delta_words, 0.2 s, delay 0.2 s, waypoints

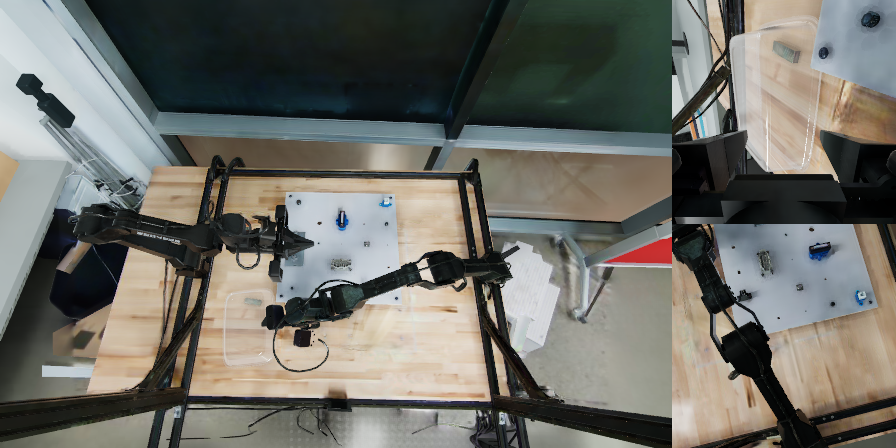R -166 962 124, -79 60 -14, 59 80 9, 79. Camera 1023, 1 91 41, 100 -1 0

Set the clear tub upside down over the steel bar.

R right 70 up 50 near 20 tipnear 1 tipleft 2 open 1
